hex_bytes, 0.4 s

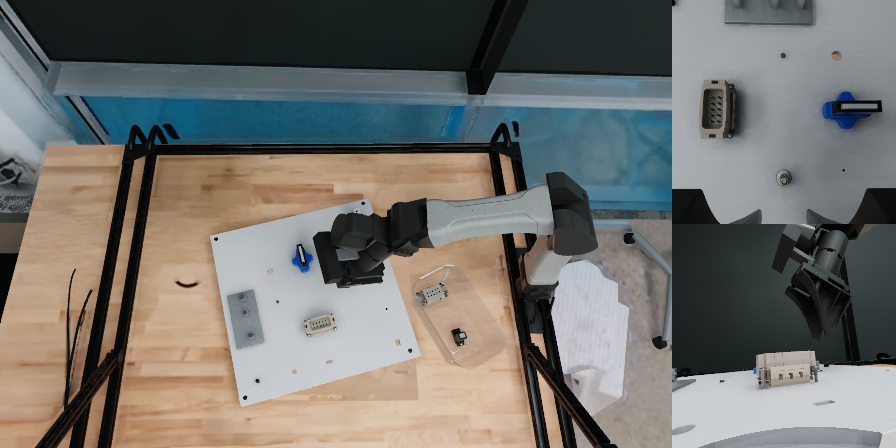R 61 961 316, -44 89 -9, -26 -3 97, 38. Camera 1060, 1 91 41, 100 -2 0

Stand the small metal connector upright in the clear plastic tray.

80280298C8967067C77B1
